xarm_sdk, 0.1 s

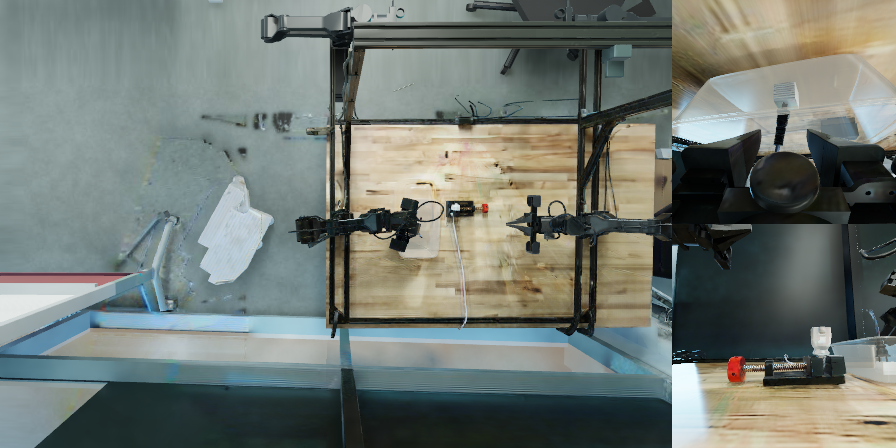R 272 -18 63, 68 -18 -71, 26 96 1, 50. Camera -13 84 2009, 0 -5 -100, 100 0 0
arm.set_servo_cartesian([271.9, -18.4, 63.2, 179.5, 44.7, 164.4])
arm.set_gripper_position(529)

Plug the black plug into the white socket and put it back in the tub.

arm.set_servo_cartesian([274.6, -19.1, 57.2, 179.6, 44.7, 164.1])
arm.set_gripper_position(386)
